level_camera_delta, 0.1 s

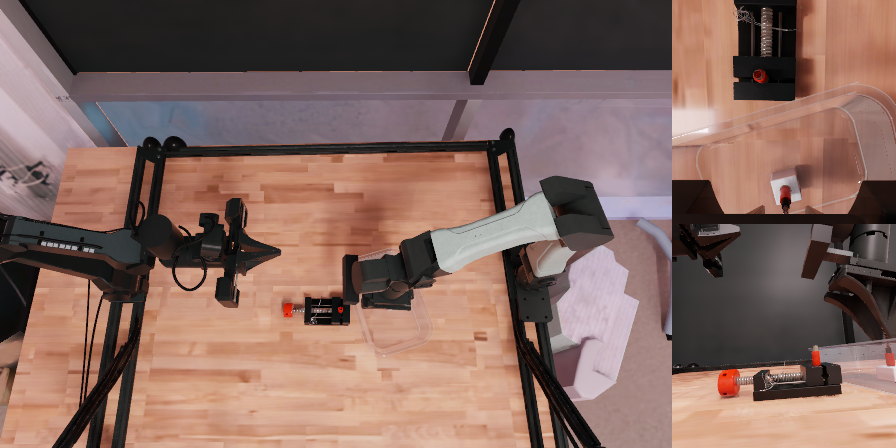R 131 1014 255, -24 97 0, -1 0 100, 35. Camera 1081, 1 92 38, 100 -1 0

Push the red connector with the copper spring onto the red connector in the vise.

R501505501500500500495
